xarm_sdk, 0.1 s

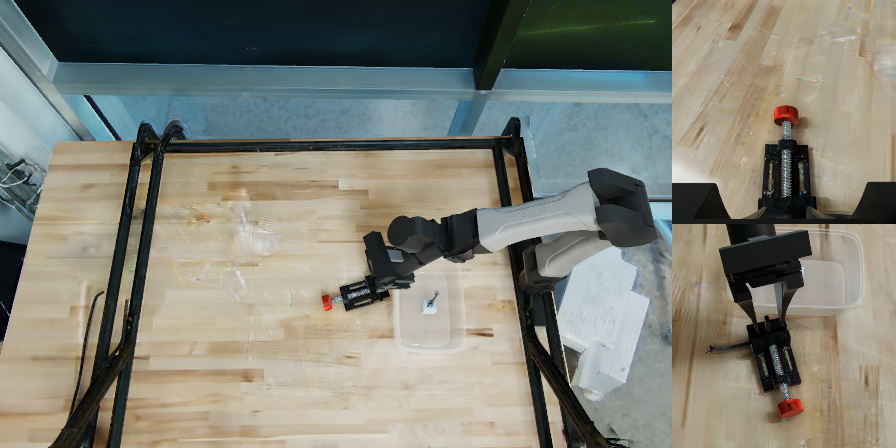R 350 13 72, 69 20 -70, 27 -96 0, 33. Camera 446 316 1076, -1 -40 -92, -100 1 0
arm.set_servo_cartesian([350.3, 13.2, 71.7, -179.9, -45.4, 15.7])
arm.set_gripper_position(380)

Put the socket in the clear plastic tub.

arm.set_servo_cartesian([349.6, 13.3, 70.9, -179.7, -44.9, 15.5])
arm.set_gripper_position(395)
